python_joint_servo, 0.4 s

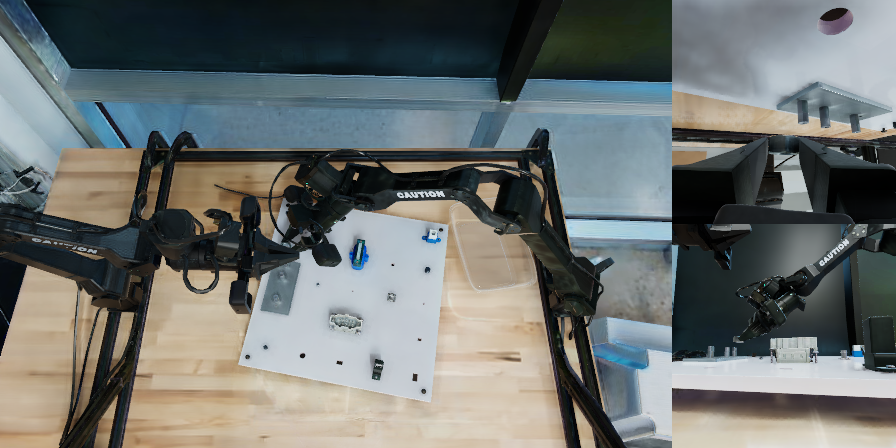R joints -20 132 98 -15 -34 -31, 570 -110 78, 70 33 -63, -41 91 3, 24. Camera 461 294 1020, 1 -43 -90, -100 0 -1
arm.servo_j([-0.355, 2.296, 1.717, -0.265, -0.586, -0.542])
arm.gripper.move(0.024)

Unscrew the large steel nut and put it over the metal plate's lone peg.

arm.servo_j([-0.232, 2.268, 1.651, -0.165, -0.498, -0.428])
arm.gripper.move(0.000)
